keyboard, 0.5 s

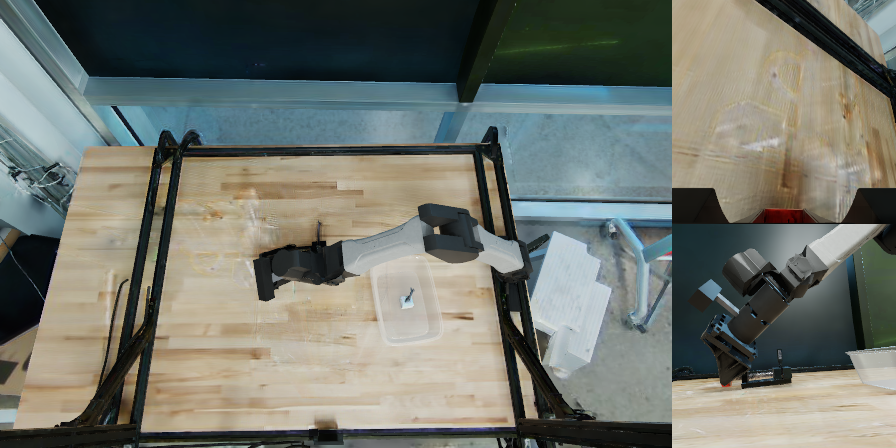R -148 1044 357, -75 59 30, -11 -56 82, 31. Camera 1072, 0 92 40, 100 0 0

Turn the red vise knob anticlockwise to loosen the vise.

> a1 r1 w2 k21 e1 l3 x13
